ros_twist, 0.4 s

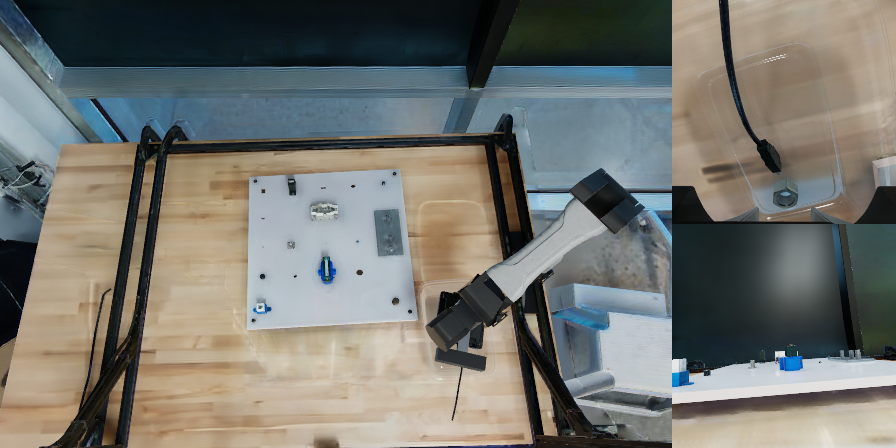R 174 88 43, 1 1 -100, 97 -25 1, 45. Camera 430 315 1083, 0 -39 -92, -100 2 -1

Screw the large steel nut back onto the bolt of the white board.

twist: {linear: {x: -0.003, y: -0.004, z: -0.024}, angular: {x: -0.01, y: 0.01, z: 0.01}}
gripper: {position: 0.044}
